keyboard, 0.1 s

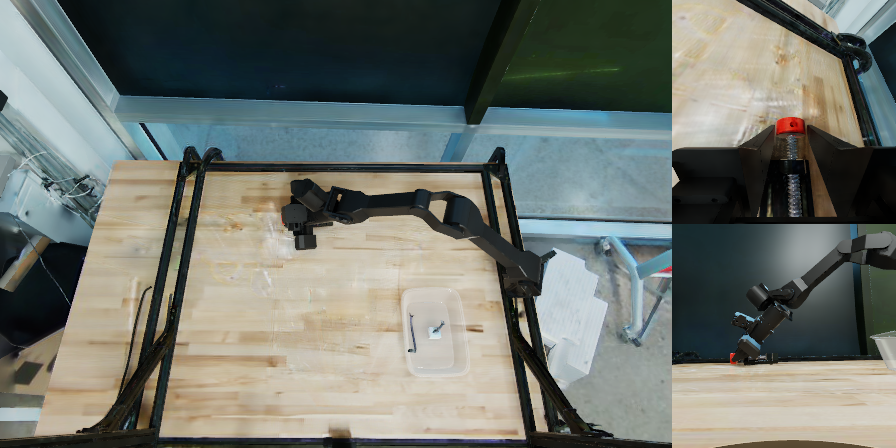R -132 1005 496, -70 68 21, -8 -38 92, 37. Camera 1034, 0 90 43, 100 0 0

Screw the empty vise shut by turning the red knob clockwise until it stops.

> d2 r2 z10
